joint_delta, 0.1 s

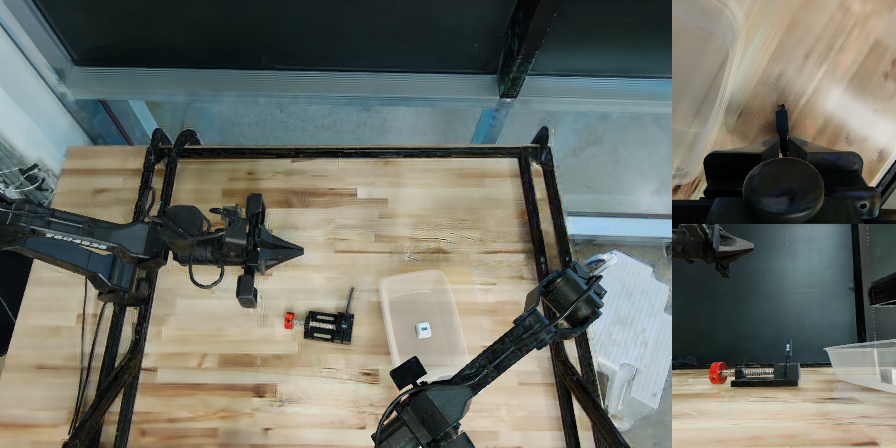R joints 37 125 95 -69 -1 7, 295 232 42, -14 -7 -99, -51 86 1, 8. Camera 455 317 1042, 2 -43 -90, -100 -2 -2

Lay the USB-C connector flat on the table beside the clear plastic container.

R500515501509500504493
